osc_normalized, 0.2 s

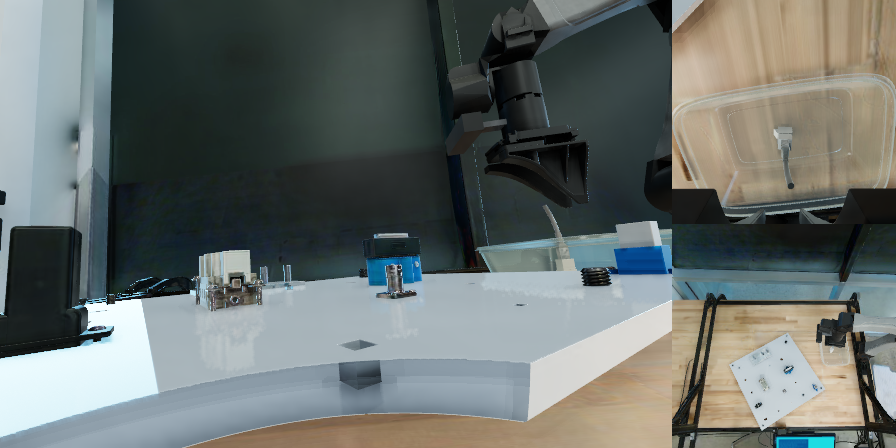R 145 -40 118, -3 1 -100, -12 -99 0, 29. Camera 477 367 50, -2 -99 13, -100 1 -7

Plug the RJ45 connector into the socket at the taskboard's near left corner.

[0.008, -0.010, -0.098, -0.003, -0.025, -0.020, 0.30]
